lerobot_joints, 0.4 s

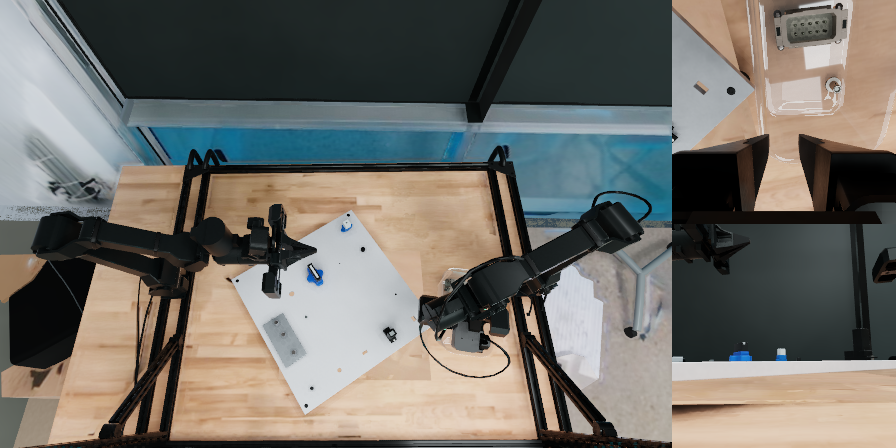R joints 25 84 61 -64 -7 -56, 219 123 105, -1 13 -99, -99 16 3, 22. Camera 478 300 1028, 2 -43 -90, -100 -1 -1
{"j1.pos": 24.5, "j2.pos": 83.8, "j3.pos": 60.6, "j4.pos": -64.2, "j5.pos": -7.5, "j6.pos": -56.0, "grip.pos": 28}

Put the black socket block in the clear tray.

{"j1.pos": 22.6, "j2.pos": 94.4, "j3.pos": 71.5, "j4.pos": -65.4, "j5.pos": -5.2, "j6.pos": -41.5, "grip.pos": 28}
